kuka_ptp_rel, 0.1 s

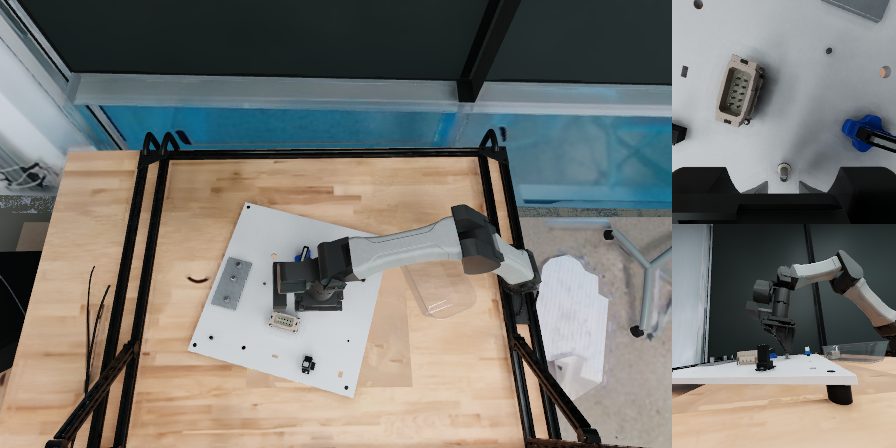R joints 6 130 113 -63 1 3, 442 49 60, 19 1 -98, 6 -100 1, 36. Camera 447 301 1057, -1 -40 -92, -100 1 1

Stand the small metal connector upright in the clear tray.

PTP_REL {A1 0.01, A2 0.05, A3 -0.21, A4 0.27, A5 0.00, A6 0.01}
